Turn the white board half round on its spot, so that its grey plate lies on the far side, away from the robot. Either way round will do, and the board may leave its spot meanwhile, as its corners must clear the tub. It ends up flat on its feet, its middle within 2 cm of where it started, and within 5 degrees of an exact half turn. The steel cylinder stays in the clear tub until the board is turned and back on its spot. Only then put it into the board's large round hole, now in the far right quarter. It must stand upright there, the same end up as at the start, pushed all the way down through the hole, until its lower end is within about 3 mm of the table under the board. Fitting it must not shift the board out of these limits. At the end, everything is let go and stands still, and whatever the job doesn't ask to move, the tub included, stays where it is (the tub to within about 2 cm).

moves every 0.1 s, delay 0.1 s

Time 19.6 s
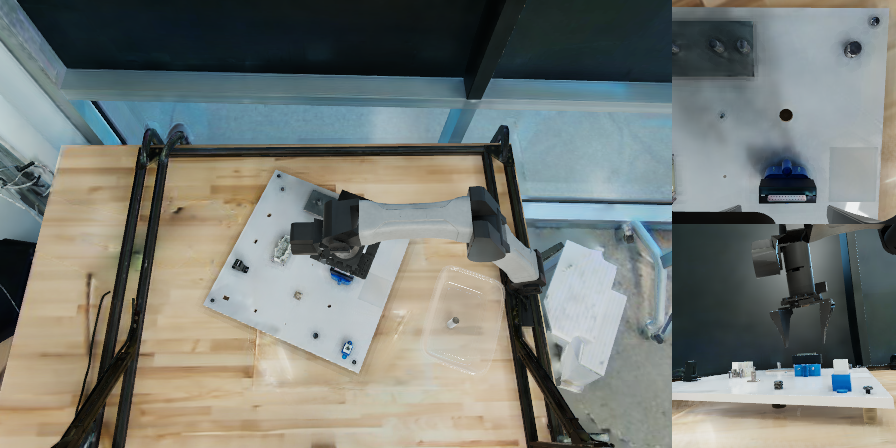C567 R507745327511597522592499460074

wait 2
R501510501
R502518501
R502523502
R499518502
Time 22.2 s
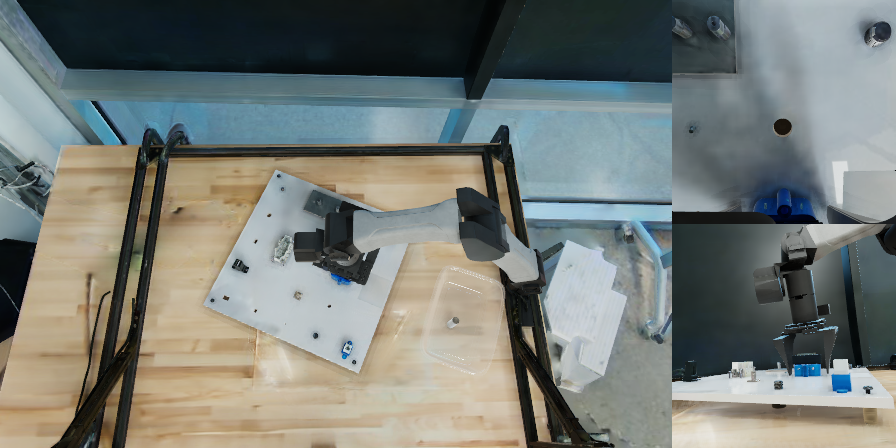C567 R508759328512597521591498460074

R499495500
R500497500
hold
hold
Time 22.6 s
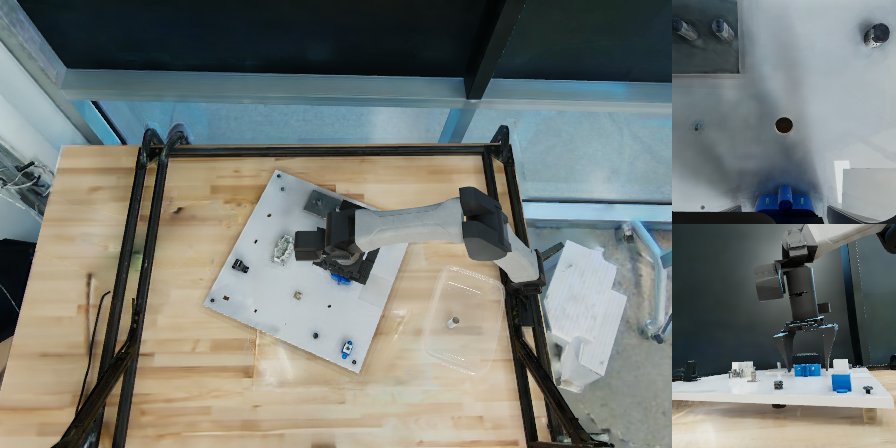C567 R508758328511597521591499460074

hold
hold
R500501500500500500460
R500501500500500500460
R500501500500500500460
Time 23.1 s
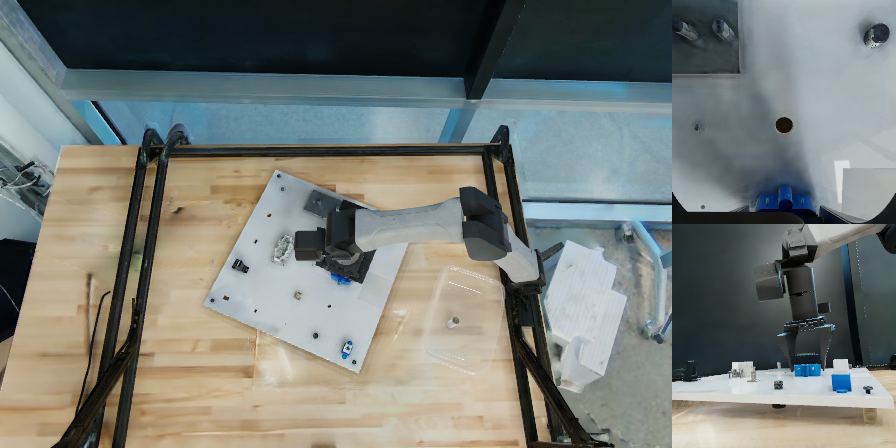C567 R508758328511597521592499460058

R500500500500500500460
R500500500500500500460
R500500500500500500460
R500495500
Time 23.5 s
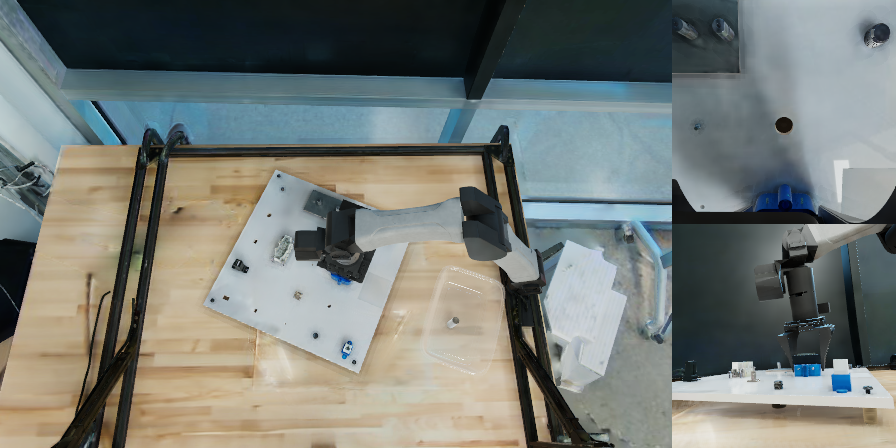C567 R508758328511597521592499460054

R500490500500500499490
R500482500500500498490
R499473500499500497490
R499473500499500497490
R500476500499500497490
R501483499
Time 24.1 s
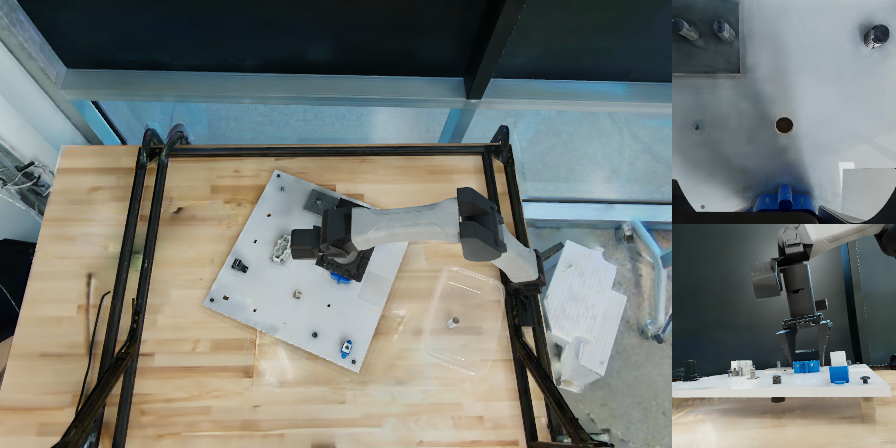C567 R507756328514597521592496460054

R501487499498500498490
R501490499
R501490499
R501490500
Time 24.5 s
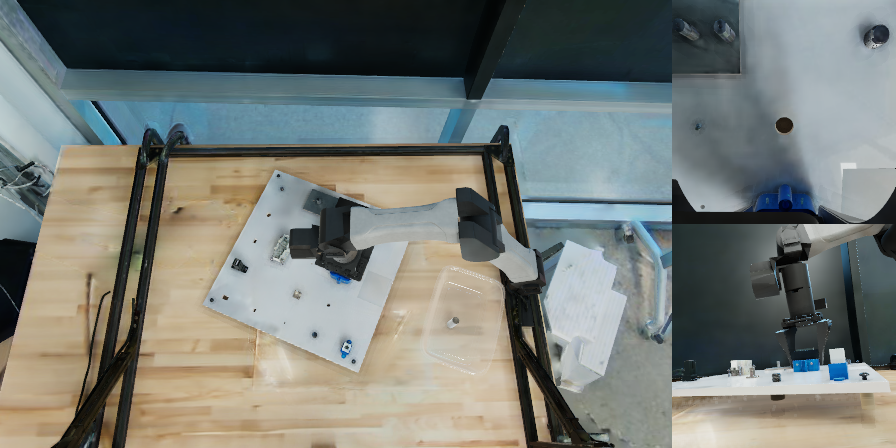C567 R507755328514597521591495460054

R501490500
R501490500
R501491500
R501492500
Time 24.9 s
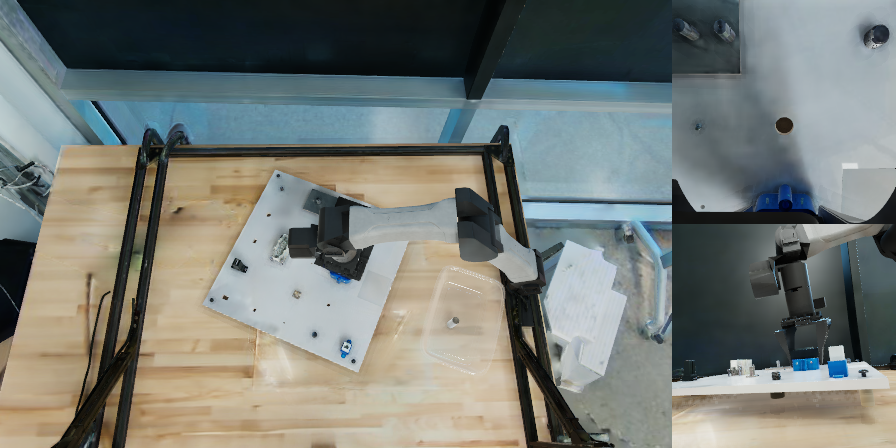C567 R507755328515597520591494460054

R501493500
R501494500
R501495500
R501495499
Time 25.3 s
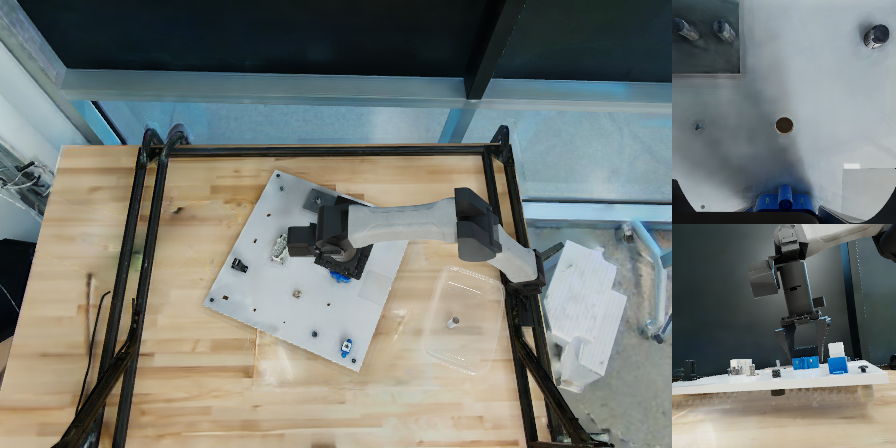C567 R507754328516597520591493460054

R501496499
R501496499
R501496499
R500496499
R500496499
R501496499
R500497499
R500497499
R500497500
R500497499
R500497499
R500496499500492500490
R500496498500485500490
R498496498500478500490
R496496499500472501490
R494496503500466501490
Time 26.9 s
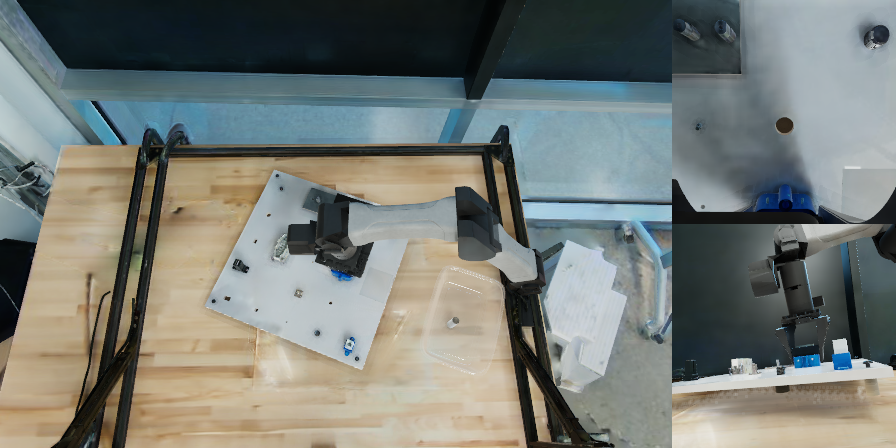C567 R508753330516596521593492465054

R492497506499462502490
R489498509499460502490
R486498511499459503490
R484499512499459503490
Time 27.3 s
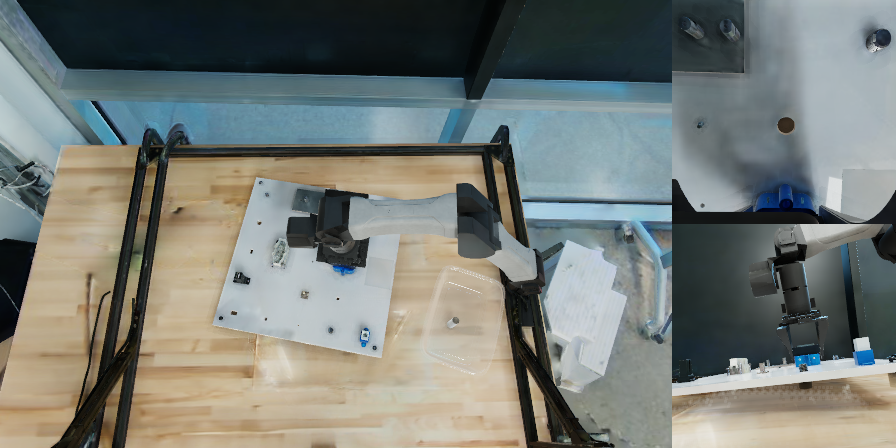C567 R509752334513596523599489488054

R482499513499459504490
R479500513500460504490
R477502513500460504490
R477503512500461504490
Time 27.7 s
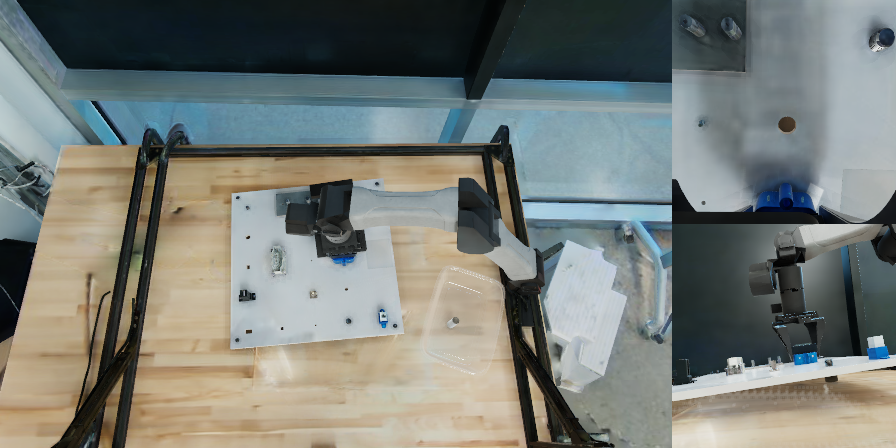C567 R508750339507597524598489517054

R477506512500462504490
R478510511499463504490
R480511510499463505490
R485511511499463505490
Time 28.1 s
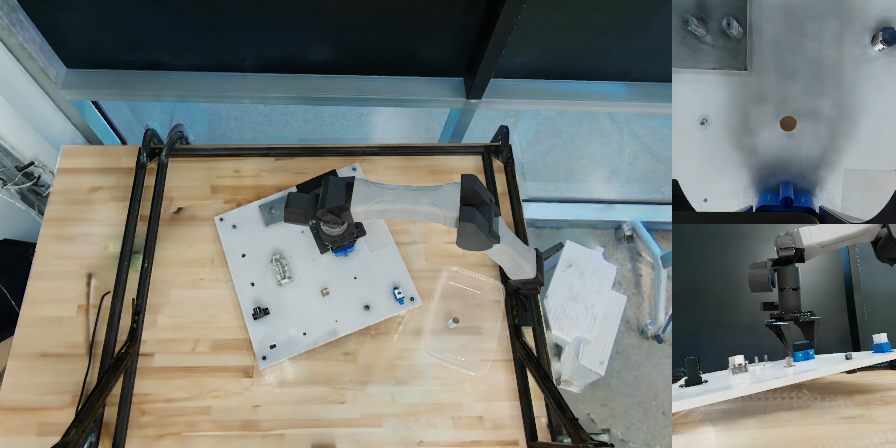C567 R507749343502597524591488540054

R490511510499464504490
R492509506500471504490
R497503506502472503490
R503499505503472503490
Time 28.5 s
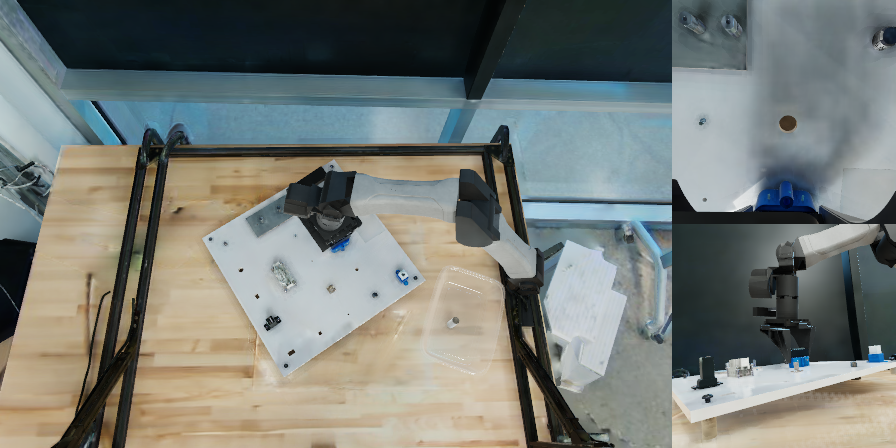C567 R505753347494598520581493559054

R505497505503472502490
R505496505503475502490
R503496506503476502490
R503497506502476502490
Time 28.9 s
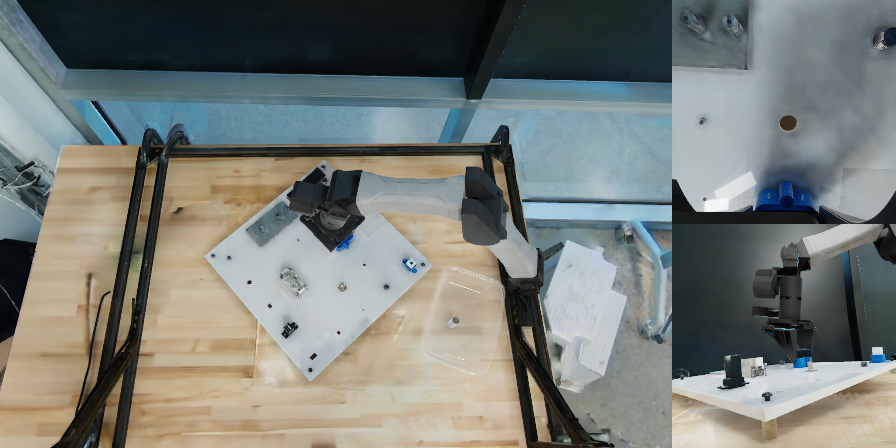C567 R508753349491598519569493572054

R503498506502475502490
R502498505502477503490
R500498503503481503490
R498497501503485503490
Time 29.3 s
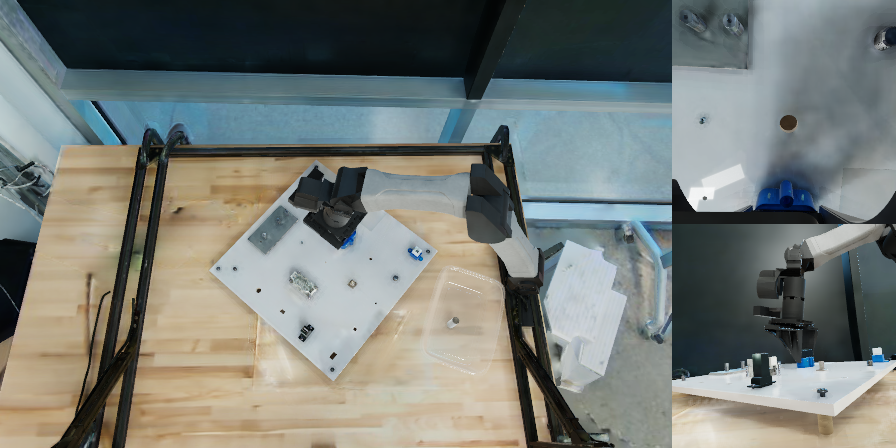C567 R510753350489598517560493580054

R496497500503488503490
R495498500503490503490
R495498500503490503490
R495498500503491503490
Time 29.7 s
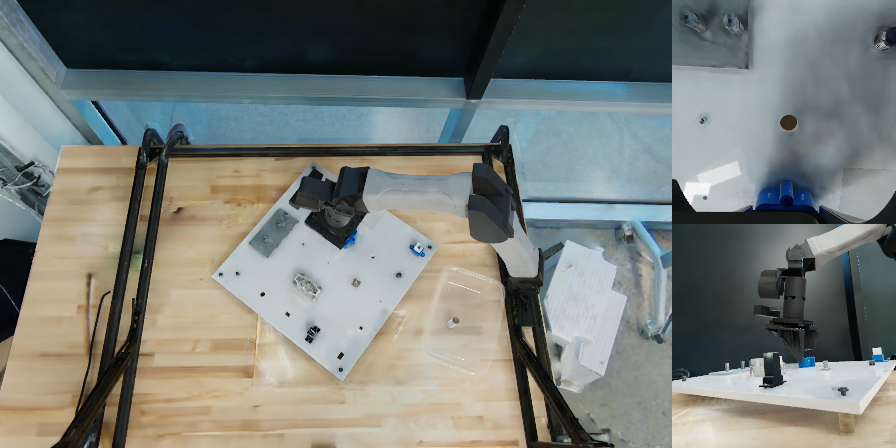C567 R510753350488598516557493582054

R495498500503493502490
R496498501502495502490
R496499501502497501490
R497500501
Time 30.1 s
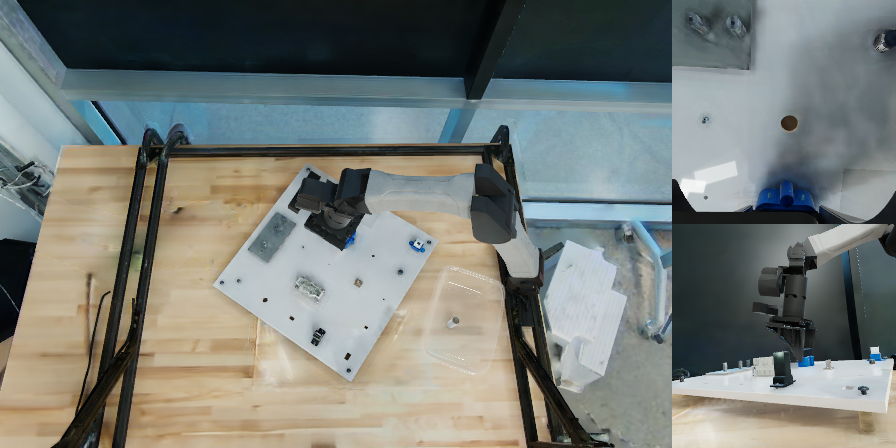C567 R509752350485598516551493586054

hold
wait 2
R498506502500499501490
R496512504499497501490
R496516503496497502490
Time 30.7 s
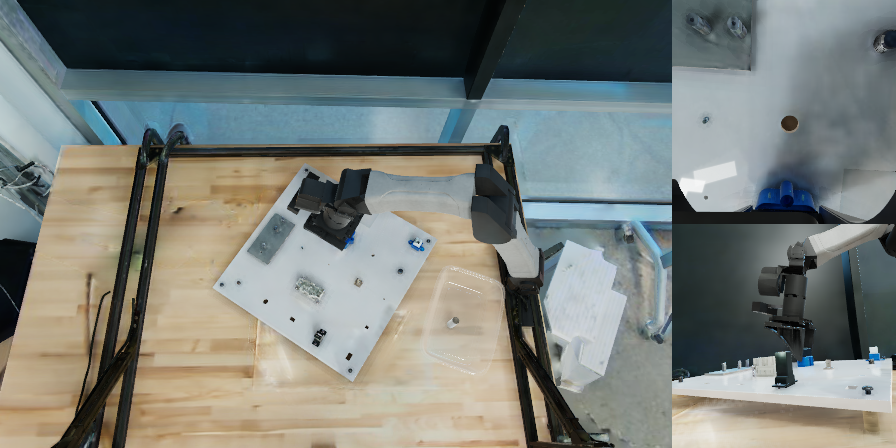C567 R509752350484597516550494586054

R497518503494497503490
R499517503495499502490
R500513503497500501490
R500508502499500500520
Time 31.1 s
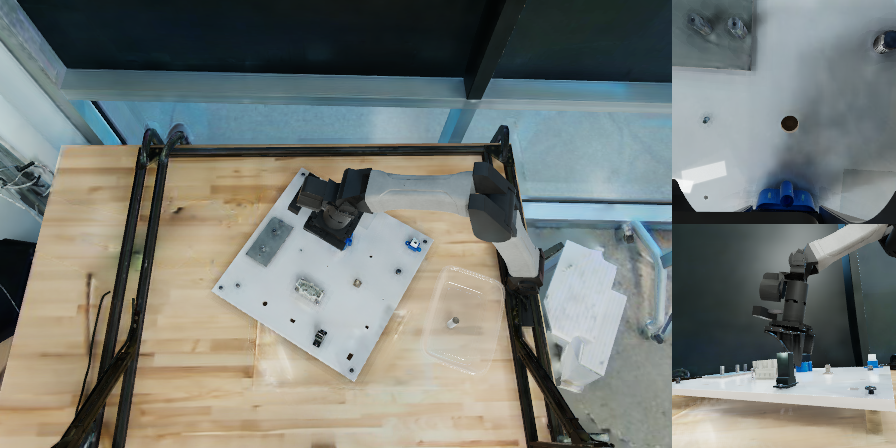C567 R508756350481598511548499588054

R500506502499500500520
R500506502499500500520
R501514501498503498500
R503530502497506494500
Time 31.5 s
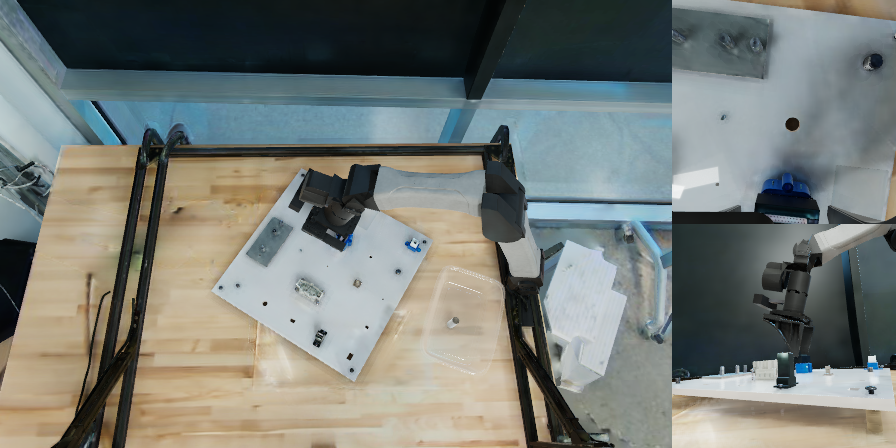C567 R507749351474596513543499590075

R506538501496506492500
R506537501496506492500
R506521499497505492500
R506499500497504493500
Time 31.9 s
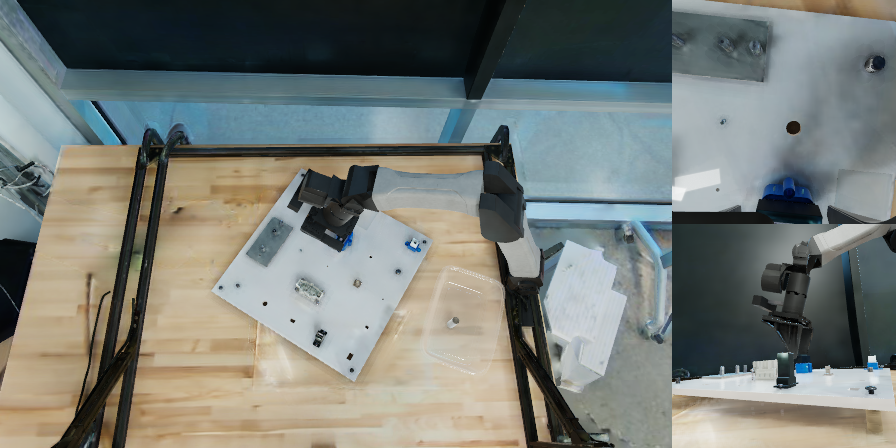C567 R507752351476596512545500589075

R505477500498502496500
R501461501
R502470501
R507483499
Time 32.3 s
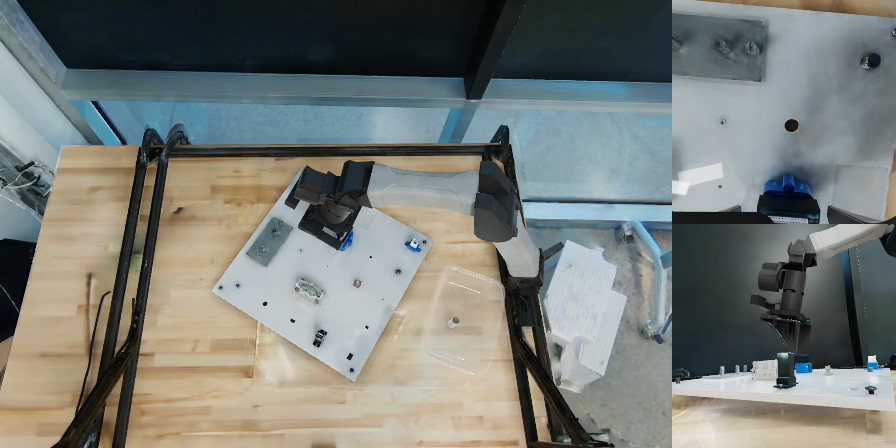C567 R505746351478597512546500589075

R510494498499501496500
R508496499499501497500
R505496500
R503496500
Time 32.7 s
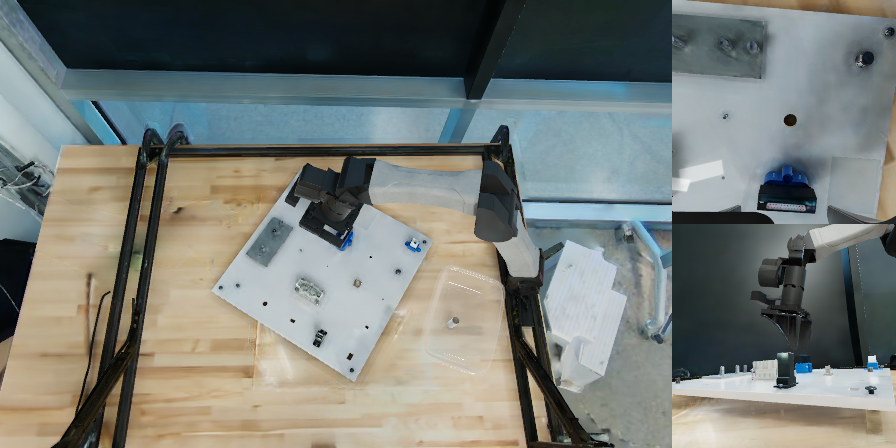C567 R507746350480597511546499589075

R502496500
R500496500
R499496501
R498496501
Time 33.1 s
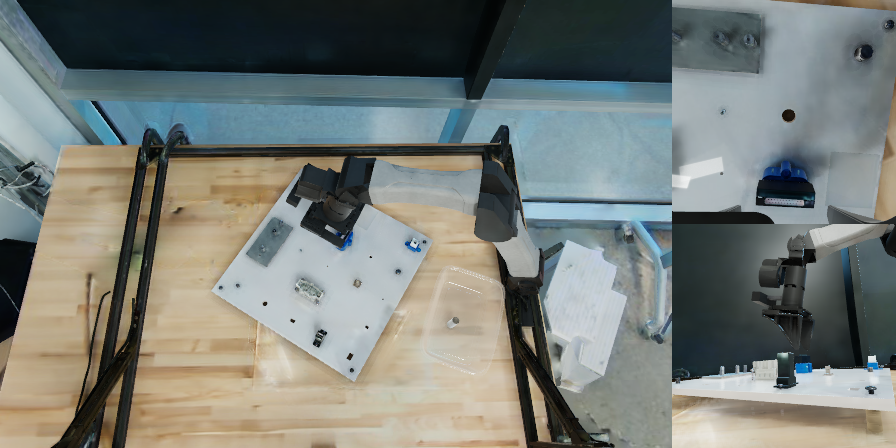C567 R508745350482598511547499588075

R499497501
R499498500
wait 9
R506490496501496501500
R514481492501492502500
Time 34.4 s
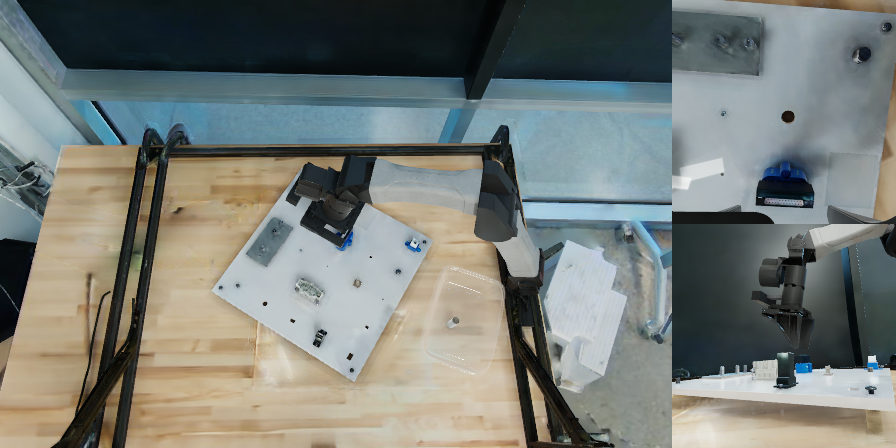C567 R508745351481598511547499588075

R531474481502485504489
R546473471502478504489
R558479459502472504490
R558484454502469505500
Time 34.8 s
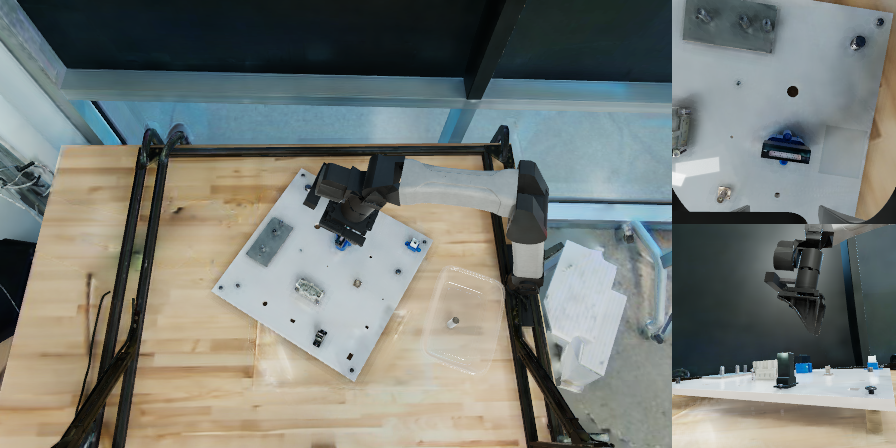C567 R521734343474596509534500594061

R560492453502468505487
R560498454502468505500
R560503454501468506487
R560507454500468505500
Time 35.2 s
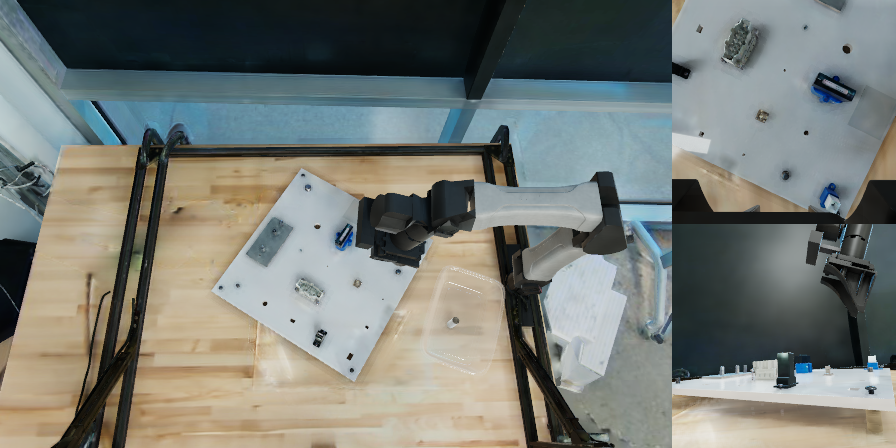C567 R541729326465594501503500600047

R560512453500468505494
R560517452500469504505
R554525458500472503500
R546530466500477502500
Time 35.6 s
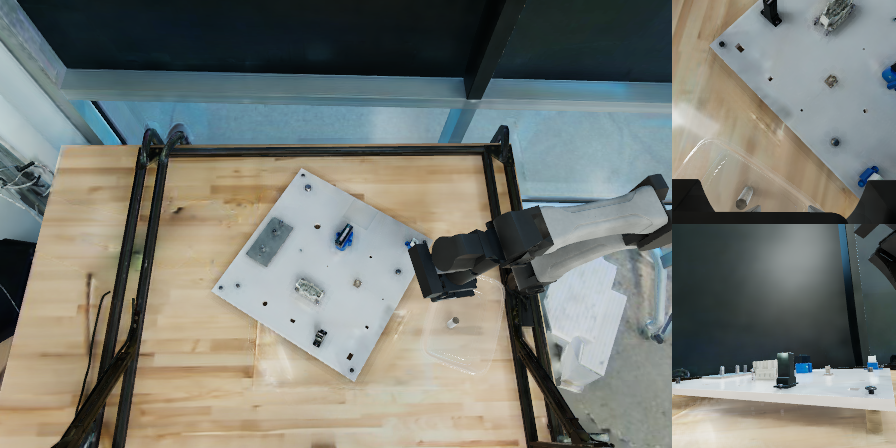C567 R561730309459590486468500595040

R530533479500484501500
R518533486500489500500
R506527493501494500500
R500522496501496501500
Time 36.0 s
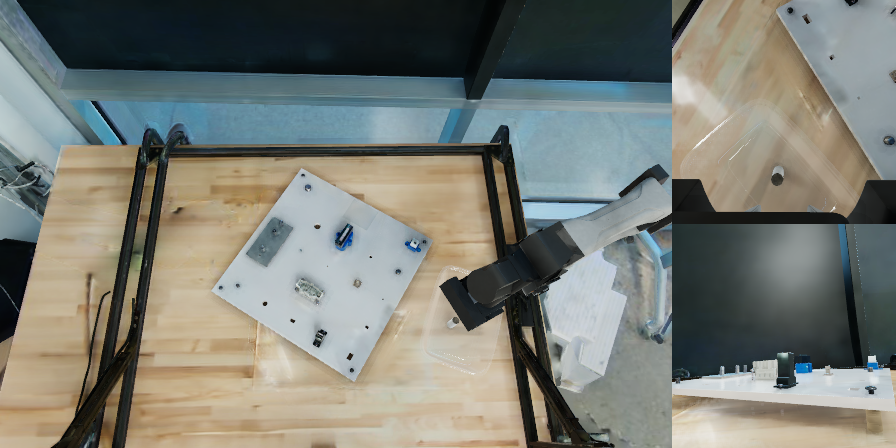C567 R570738304460589479453500588040

R497514497
R497511499
R498509500
R500510501
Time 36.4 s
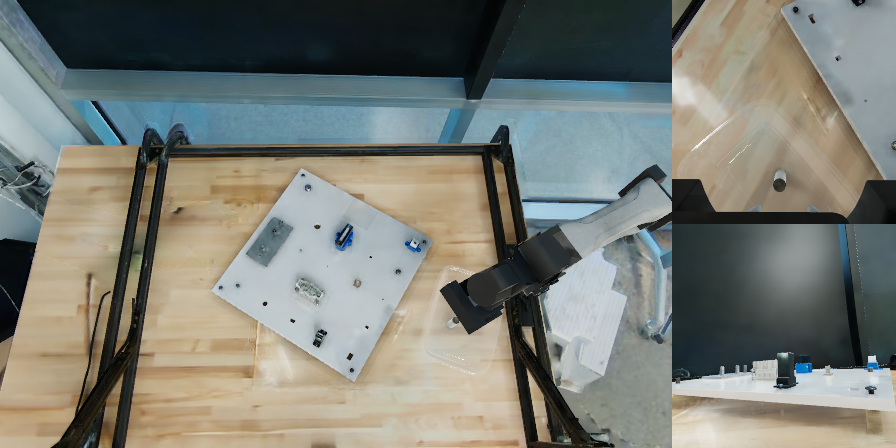C567 R570740303459588477452500588040

R501510501502498498500
R502511502502499498500
R502509502502499498500
R501506501502499498500
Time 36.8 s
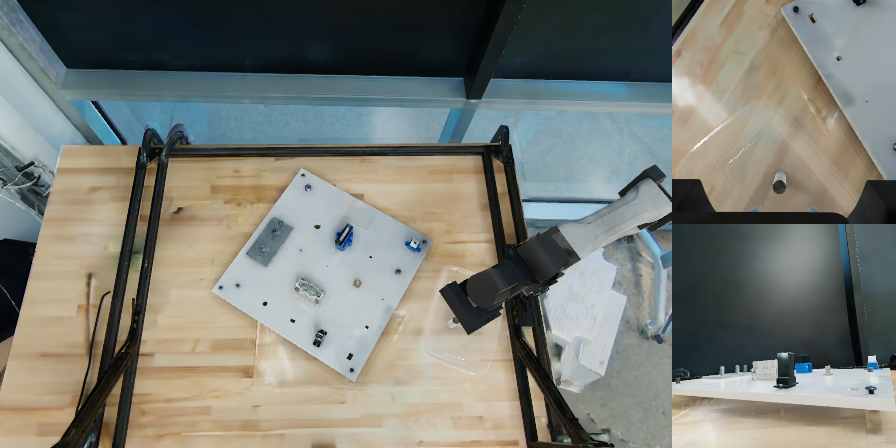C567 R570741303459589478452500588040

R500503500
hold
hold
hold
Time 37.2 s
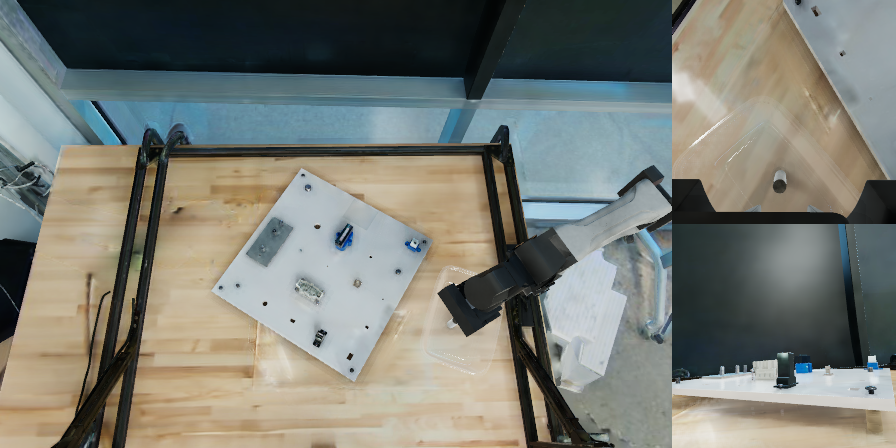C567 R570742303460589478451500587040

hold
R498511497500499500500
R497520495500498500500
R496526494500497499500
R495522494
R493515493
